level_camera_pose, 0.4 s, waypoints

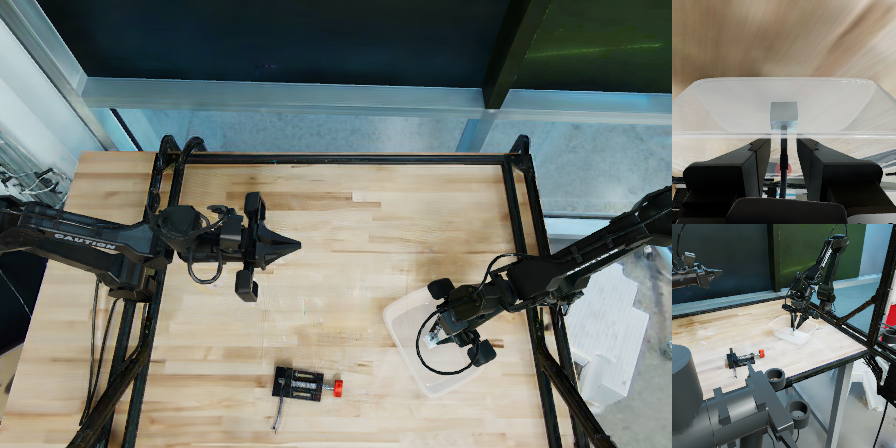R 218 988 205, -53 81 -26, 44 0 -90, 23. Camera 1032, 0 90 43, 100 0 0
R554747301447581474544500410023

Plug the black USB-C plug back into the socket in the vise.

R553747301447581474544500410000
